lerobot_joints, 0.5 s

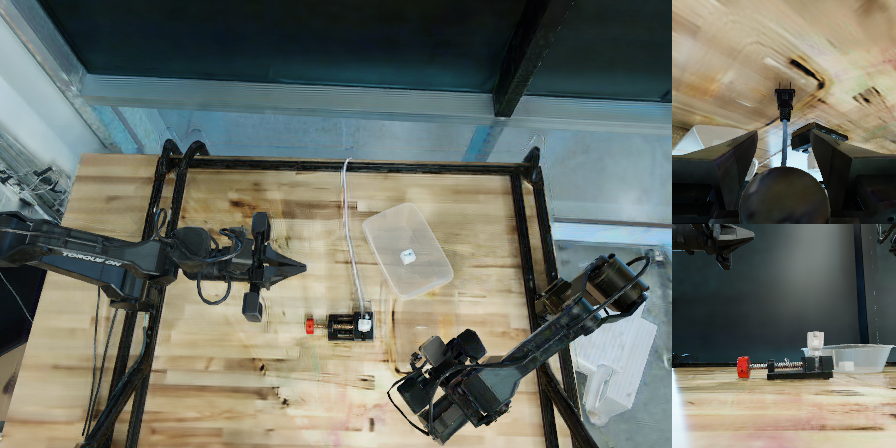R joints 40 103 64 -52 33 90, 294 123 80, 34 -43 -84, 77 63 -1, 50. Camera 473 269 1082, 1 -40 -91, -100 -3 0
{"j1.pos": 39.6, "j2.pos": 102.9, "j3.pos": 64.3, "j4.pos": -52.2, "j5.pos": 33.0, "j6.pos": 90.2, "grip.pos": 63}

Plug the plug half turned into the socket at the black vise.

{"j1.pos": 25.7, "j2.pos": 100.4, "j3.pos": 73.3, "j4.pos": -60.5, "j5.pos": 10.9, "j6.pos": 74.8, "grip.pos": 63}
